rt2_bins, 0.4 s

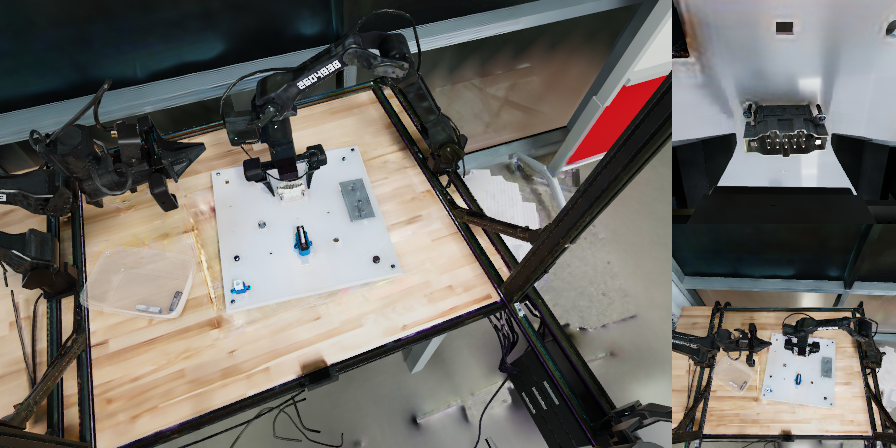R 385 -47 60, 0 28 -96, -99 11 3, 79. Camera 494 562 856, -19 -50 -84, -94 35 0

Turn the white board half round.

0 120 120 160 127 128 128 0
